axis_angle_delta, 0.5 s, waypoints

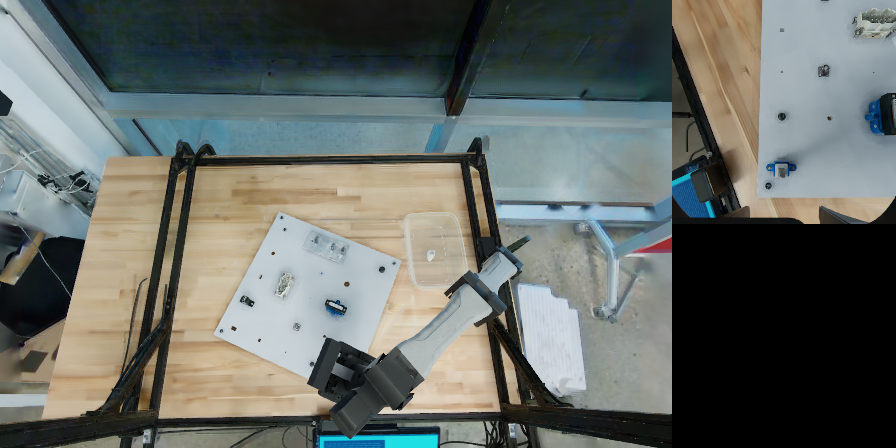R 410 282 141, 44 -20 -87, -40 -92 1, 60. Camera 450 305 1063, -1 -39 -92, -100 1 1

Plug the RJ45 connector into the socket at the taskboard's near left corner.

position: 0.0 0.1 0.1; rotation: -0.65 0.38 -0.65 0.2; gripper: 5.9
